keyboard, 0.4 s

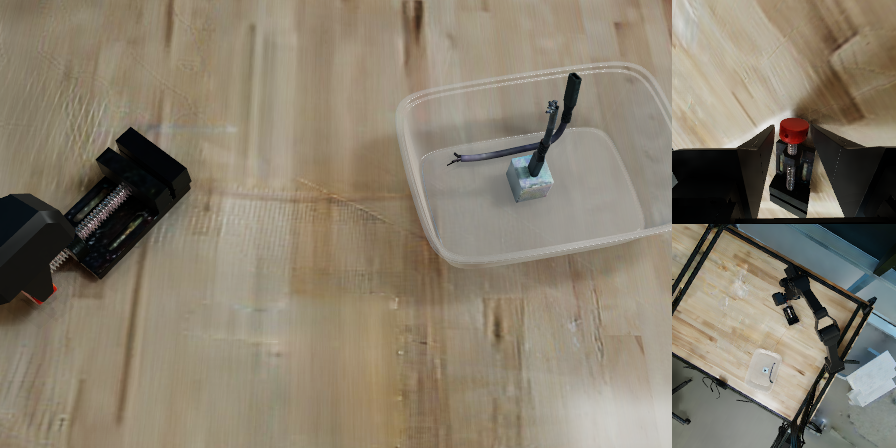R -214 522 228, 31 92 -23, -74 39 55, 42. Camera 552, 1 89 46, 100 -2 0

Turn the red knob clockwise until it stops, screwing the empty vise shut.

> d1 s2 i5 j7 x15
